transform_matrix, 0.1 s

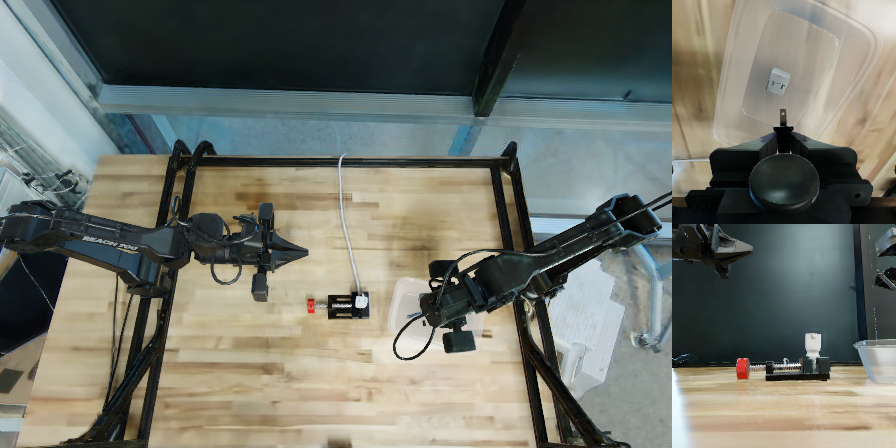R 255 84 112, 23 -2 -97, -11 99 -5, 13. Camera 478 305 1039, 0 -42 -91, -100 -1 0
matrix: -0.966 -0.112 0.232 0.255 -0.120 0.993 -0.020 0.084 -0.228 -0.047 -0.973 0.112; gripper: 0.013

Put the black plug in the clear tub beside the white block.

matrix: -0.988 -0.144 0.060 0.235 -0.145 0.989 -0.026 0.088 -0.055 -0.034 -0.998 0.103; gripper: 0.000
